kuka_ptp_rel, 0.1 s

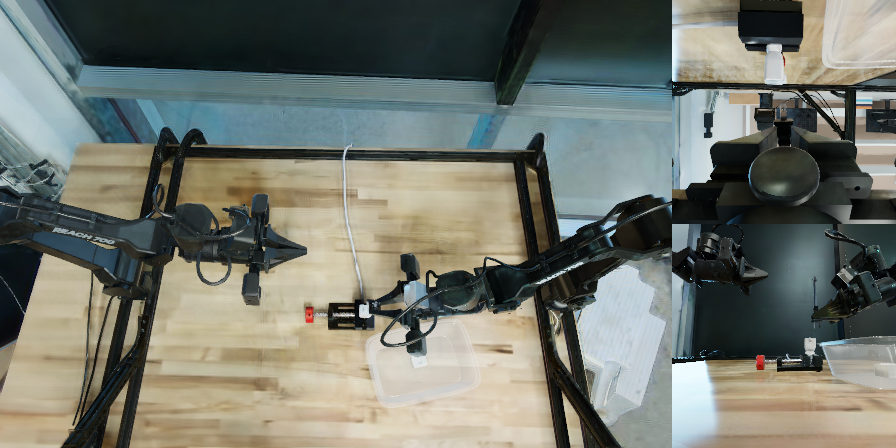R joints 14 89 28 39 11 3, 401 64 129, 93 3 -36, -4 100 -1, 13. Camera 468 308 1036, 2 -42 -91, -100 -3 0

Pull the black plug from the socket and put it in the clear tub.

PTP_REL {A1 1.31, A2 -2.65, A3 1.94, A4 -8.56, A5 -0.05, A6 0.51}
GRIP(0.0)
